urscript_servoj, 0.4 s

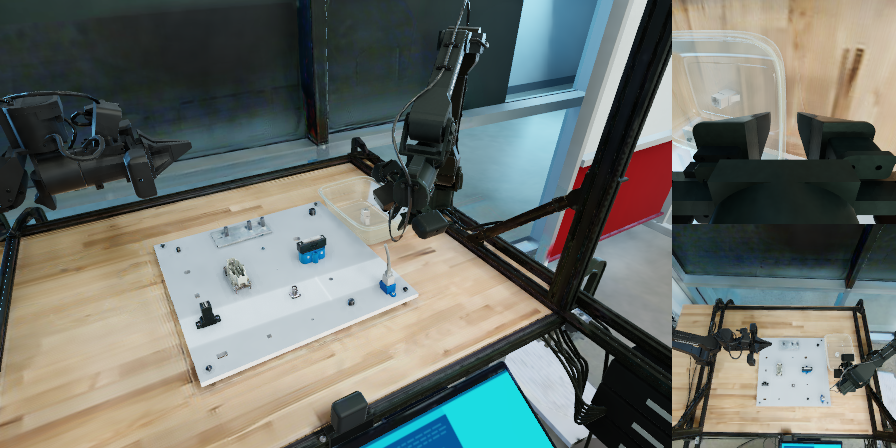R joints 38 80 44 -66 18 37, 159 58 62, 3 -35 -94, -3 94 -35, 27. Camera 633 670 536, -40 -75 -53, -88 47 0
servoj([0.6596, 1.3970, 0.7764, -1.1474, 0.3088, 0.6525])
rq_move(169)

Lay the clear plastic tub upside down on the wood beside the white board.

servoj([0.6396, 1.4115, 0.7322, -1.0797, 0.3123, 0.6317])
rq_move(190)
